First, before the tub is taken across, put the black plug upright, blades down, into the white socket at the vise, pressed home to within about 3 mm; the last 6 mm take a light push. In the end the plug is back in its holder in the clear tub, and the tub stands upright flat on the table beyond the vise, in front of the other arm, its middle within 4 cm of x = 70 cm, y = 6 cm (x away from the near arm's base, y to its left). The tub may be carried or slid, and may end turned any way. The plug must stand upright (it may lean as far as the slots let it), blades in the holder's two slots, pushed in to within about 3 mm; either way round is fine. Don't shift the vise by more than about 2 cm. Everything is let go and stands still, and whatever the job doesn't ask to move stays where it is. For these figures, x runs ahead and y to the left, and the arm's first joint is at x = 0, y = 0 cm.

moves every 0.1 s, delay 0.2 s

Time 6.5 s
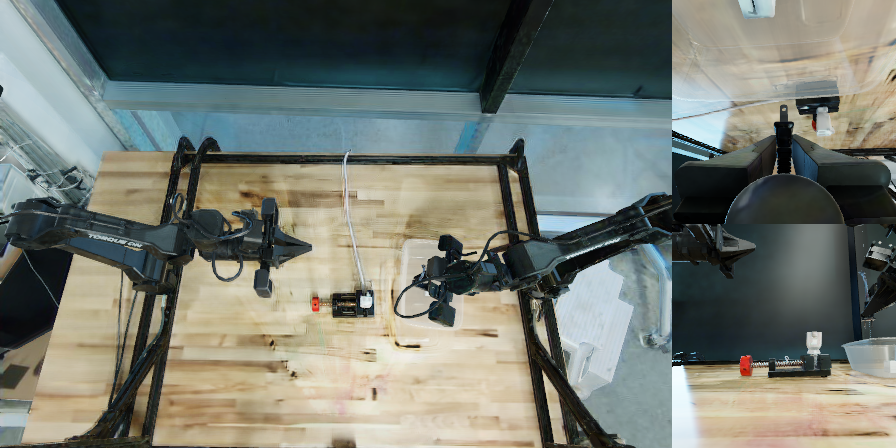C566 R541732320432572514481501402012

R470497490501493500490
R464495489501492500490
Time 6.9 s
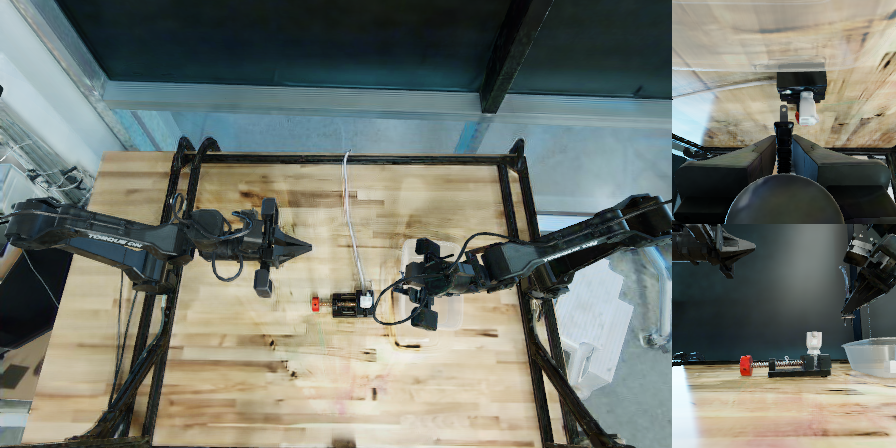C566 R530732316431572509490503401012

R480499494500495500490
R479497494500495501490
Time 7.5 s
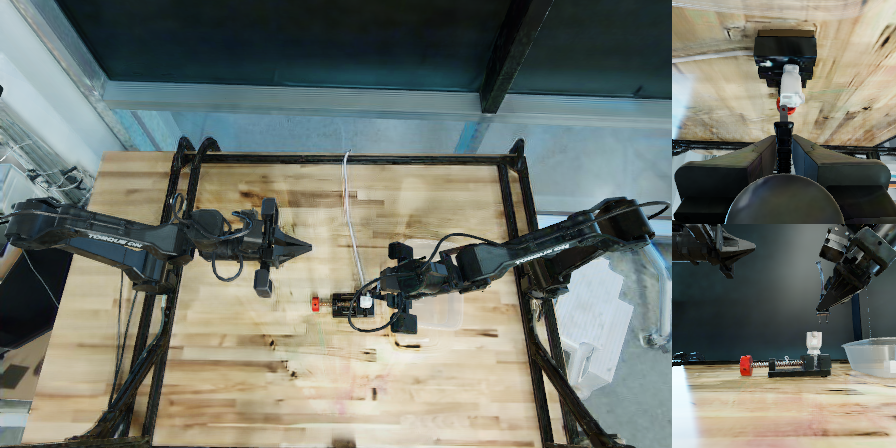C566 R518731313431572503500504400012

R494503498
R495504498
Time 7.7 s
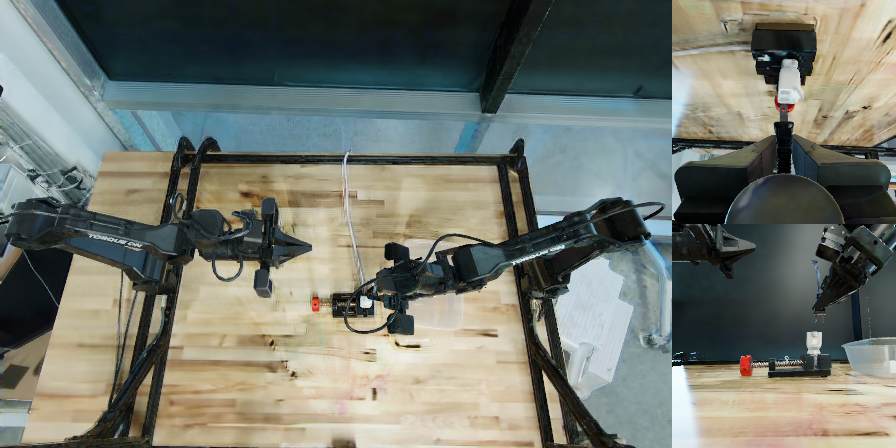C566 R517731312431572502501503400012

R496503499
R496504499
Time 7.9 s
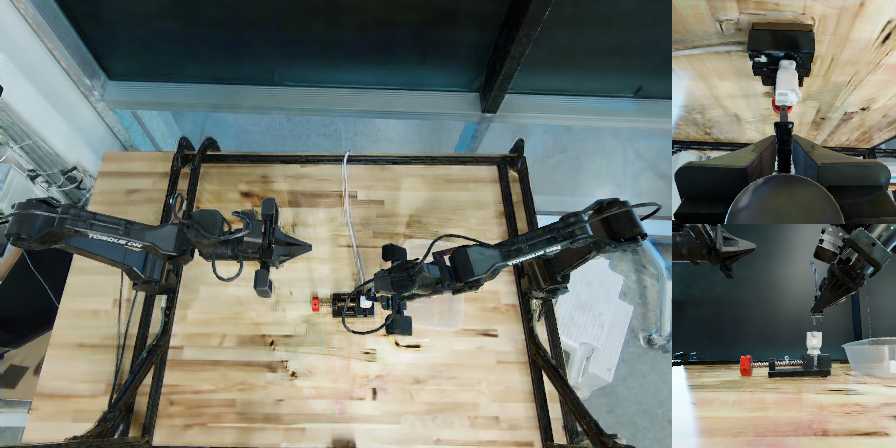C566 R516732312431573501502503400012

R495504499
R496502499
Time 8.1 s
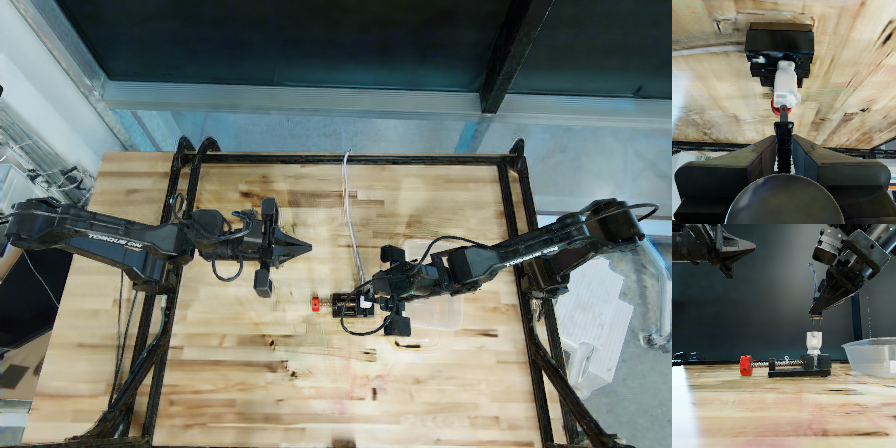C566 R515733312431573501502503400012

R498499500
hold
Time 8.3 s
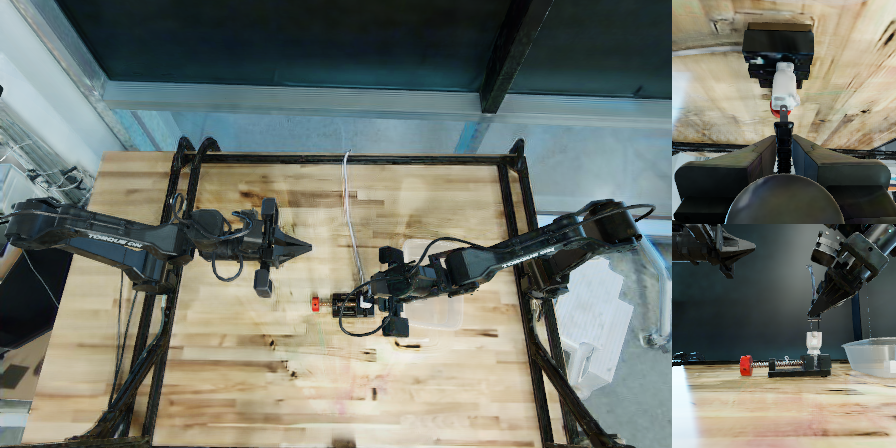C566 R515734312431573501502503400012

hold
hold
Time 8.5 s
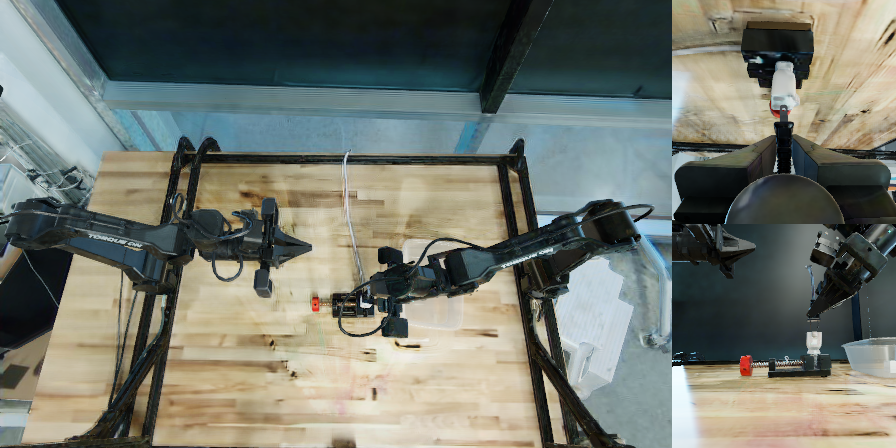C566 R514734311431572501502503400012

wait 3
R500502501501499500490
R500503501
R500505501
R500505500
R500504500
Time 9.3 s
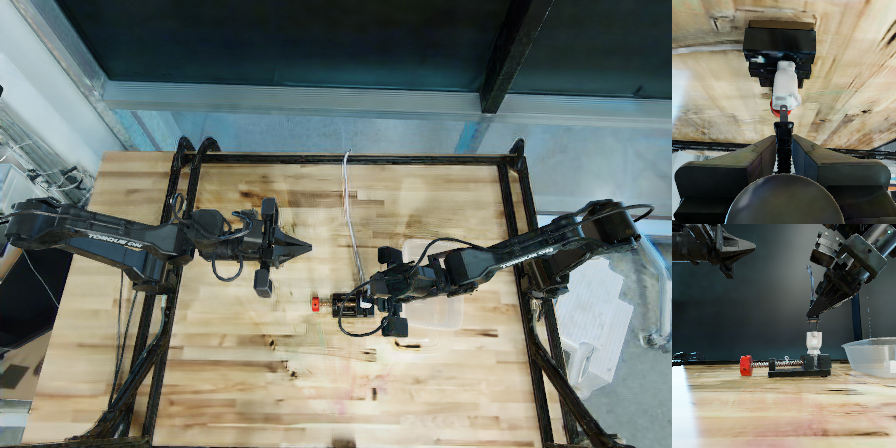C566 R514735312431572501503504400012

R500504501
R500504500
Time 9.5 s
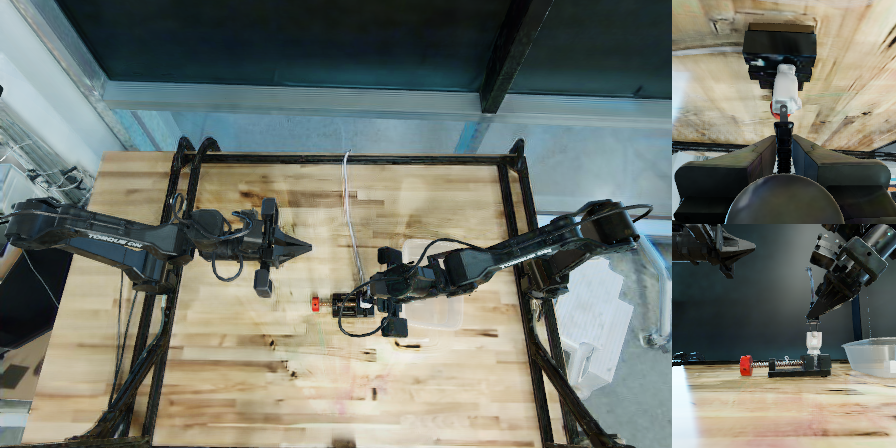C566 R514735312431572501503504400012

R500502500
hold
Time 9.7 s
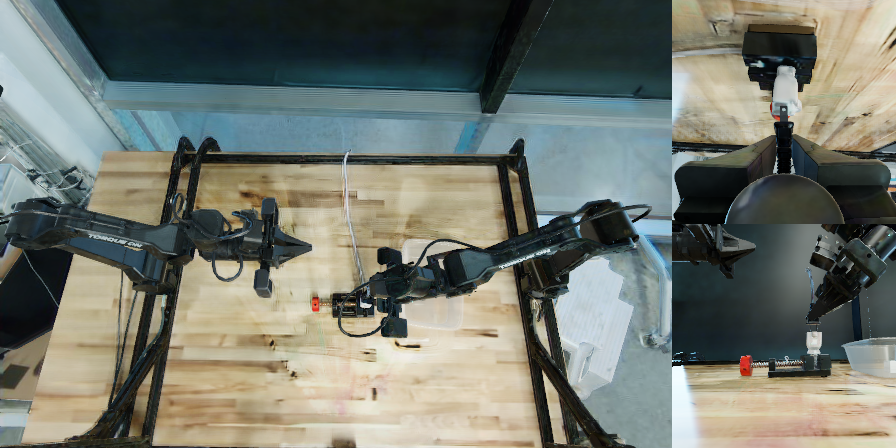C566 R514736312431572501503504400012

hold
R501504500
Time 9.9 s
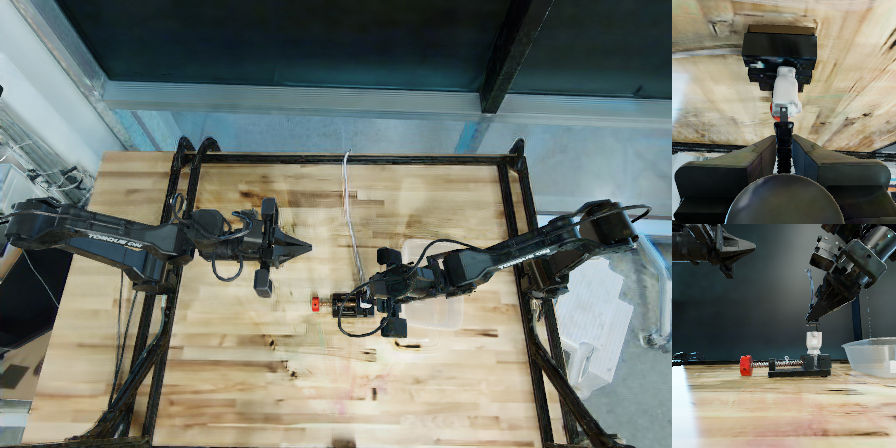C566 R514736312431572501503504400012

R501506500
R501507500
R500507500
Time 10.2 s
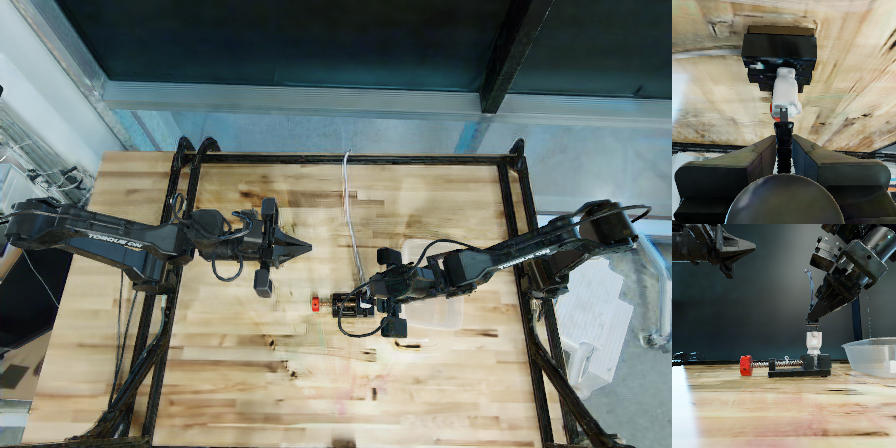C566 R514737312431572501503504400012

R500507500
R500507500
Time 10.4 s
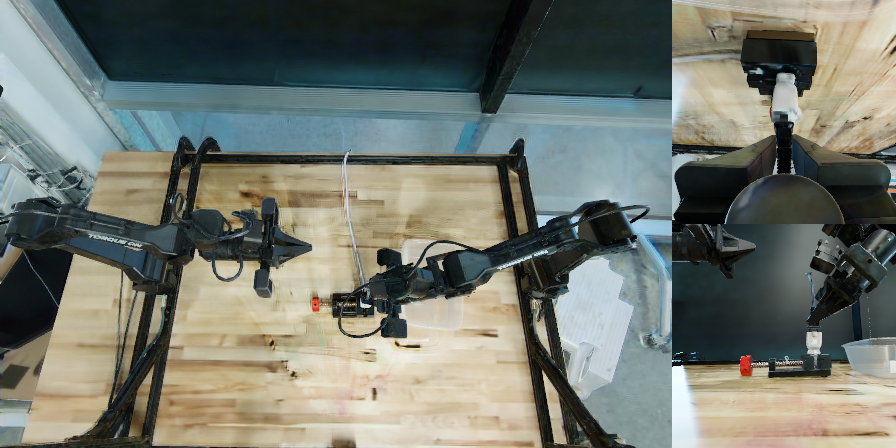C566 R514738312431572501503504400012

R501505500
R501503500
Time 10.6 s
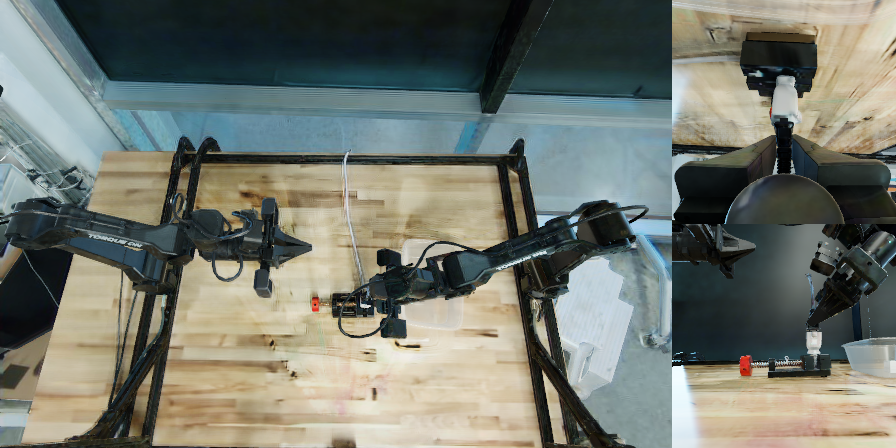C566 R514738312430572501503504400012

R501503500
R501504500
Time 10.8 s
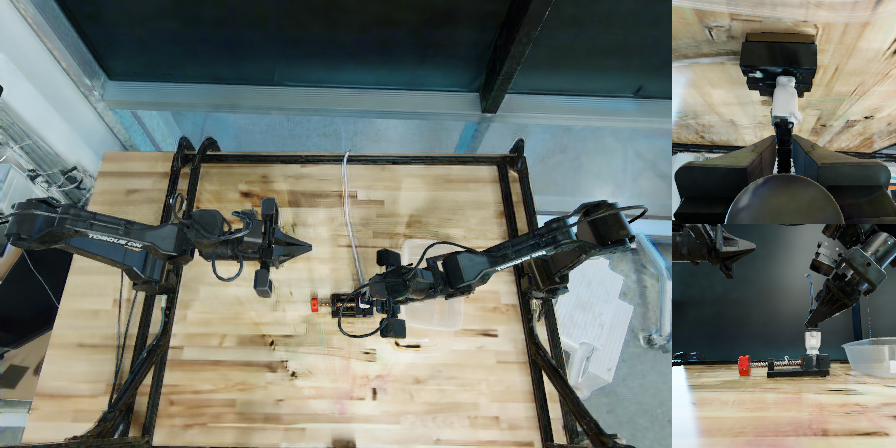C566 R514738312430571501502504400012

R501502500
R501502500
hold
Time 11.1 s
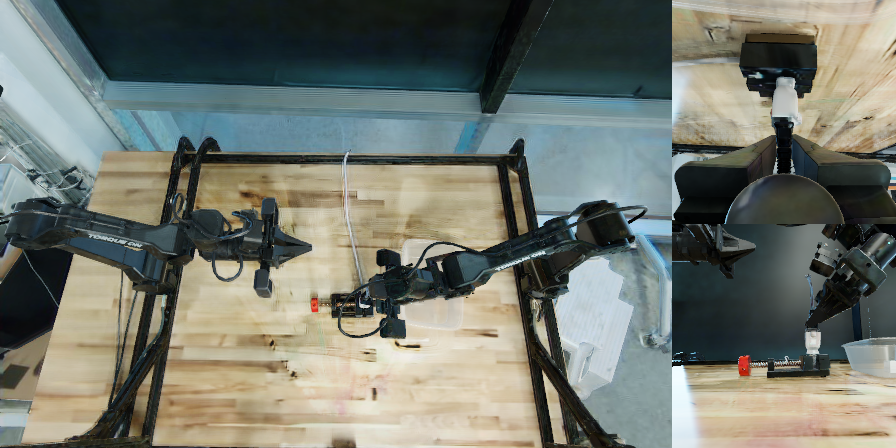C566 R514739312430571501502504400012

hold
hold
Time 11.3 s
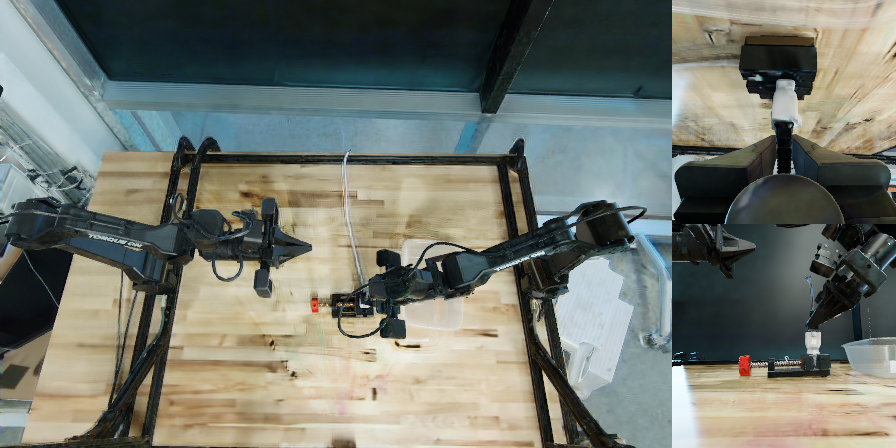C566 R514739312430572501502504400012

R501494500
R500486500
R499480500
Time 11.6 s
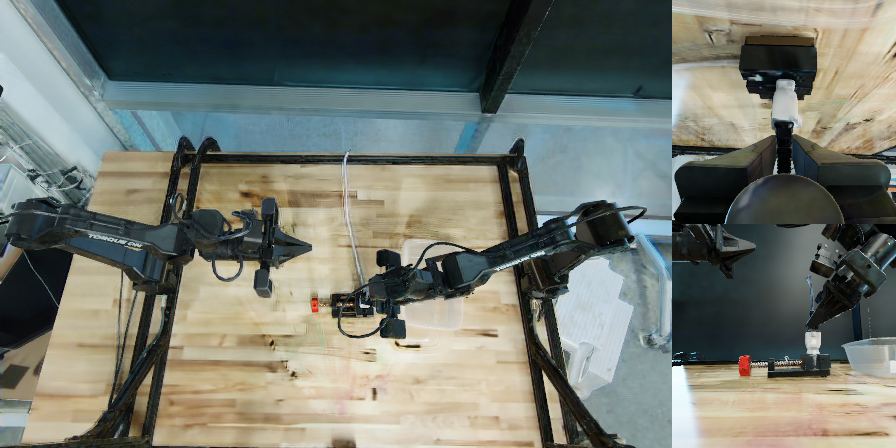C566 R514739312431572501502504400012

R499476500
R513481504499504502490
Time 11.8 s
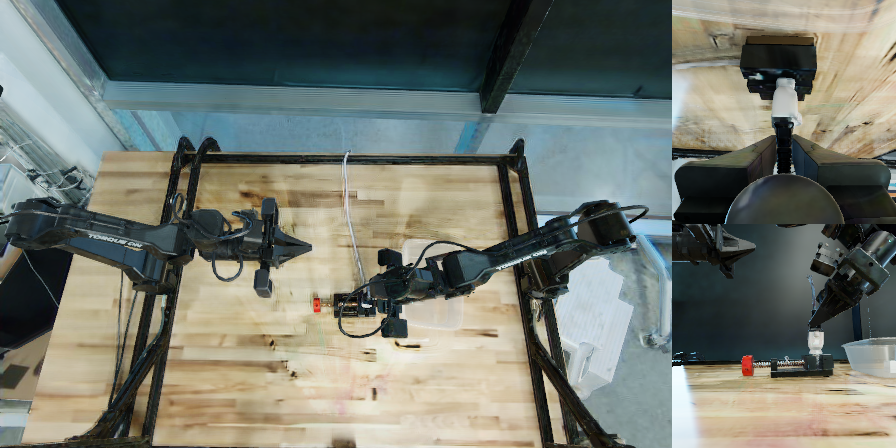C566 R515738312432573502503504400012

R527487509499508502490
R521494507499506501490
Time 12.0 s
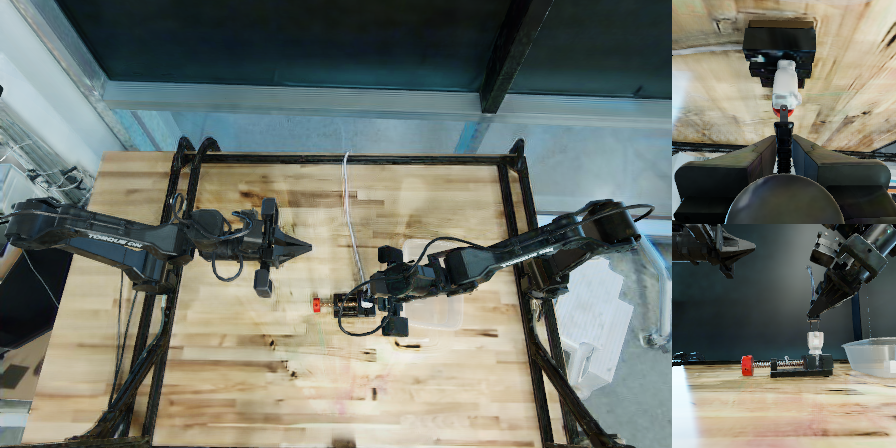C566 R515733312431573502502504400012

R521498507499506501490
R527500509499508502490
